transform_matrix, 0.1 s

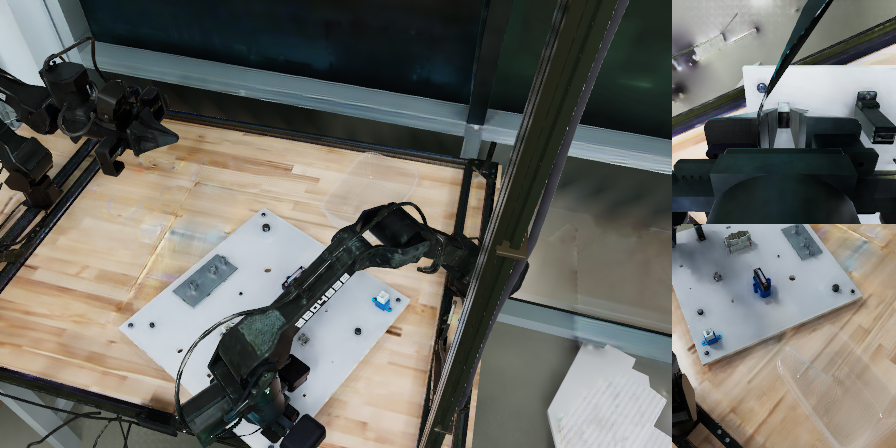R 263 353 45, -2 -2 -100, 91 -41 -1, 10. Camera 76 640 905, 17 -63 -76, -97 -26 -1
matrix: 0.406 0.914 -0.021 0.263 0.913 -0.406 -0.020 0.353 -0.027 -0.011 -1.000 0.045; gripper: 0.010

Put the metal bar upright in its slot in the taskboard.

matrix: 0.407 0.913 -0.014 0.263 0.913 -0.407 -0.018 0.352 -0.022 -0.006 -1.000 0.043; gripper: 0.000
